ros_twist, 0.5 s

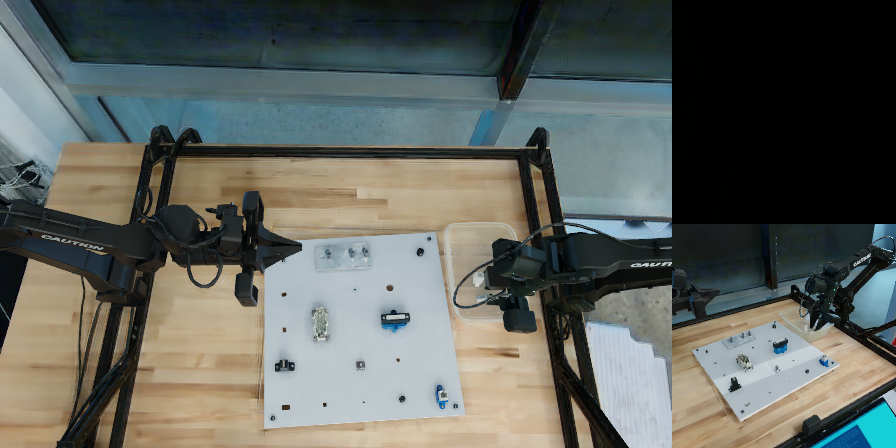R 149 -4 30, 37 1 -93, -3 100 0, 29. Camera 469 310 1028, 1 -43 -90, -100 -2 0

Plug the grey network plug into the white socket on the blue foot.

twist: {linear: {x: 0.001, y: -0.001, z: -0.006}, angular: {x: 0.00, y: -0.03, z: 0.01}}
gripper: {position: 0.000}
